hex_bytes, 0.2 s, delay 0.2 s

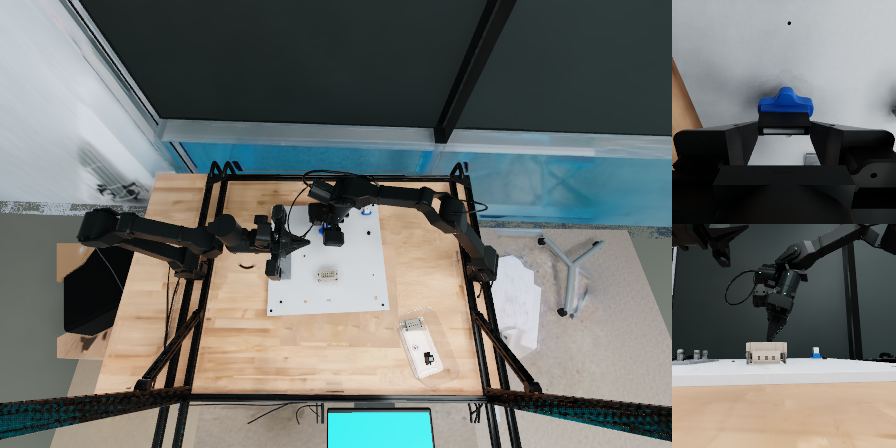R -30 952 433, -33 94 -1, 6 0 -100, 47. Camera 1044, 0 91 42, 100 0 0

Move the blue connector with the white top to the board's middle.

80E89F8118057FF80AF57
